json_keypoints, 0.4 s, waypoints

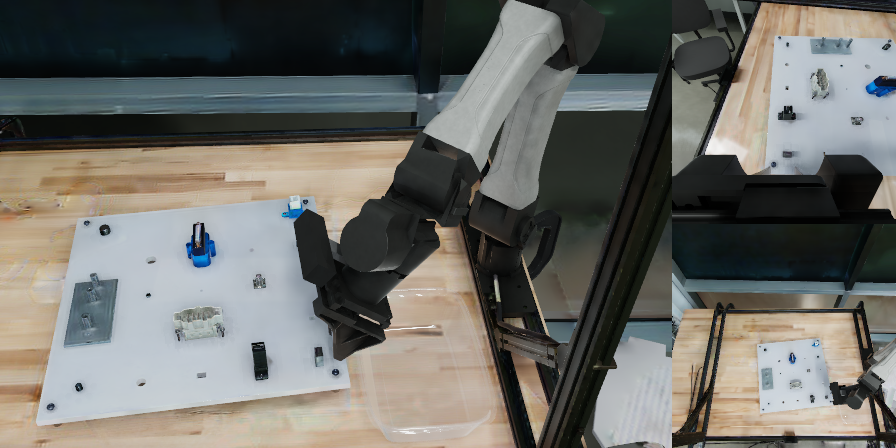R 243 185 75, 64 8 -77, 13 -99 1, 36. Camera 264 754 762, -2 -76 -66, -100 3 0
{"arm": {"points": [166.8, 176.3, 166.5, 239.8, 213.1, 74.3, 246.9, 157.9, 74.7]}}

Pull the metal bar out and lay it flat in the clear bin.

{"arm": {"points": [186.3, 171.6, 131.3, 265.6, 208.1, 44.3, 271.9, 152.5, 44.7]}}
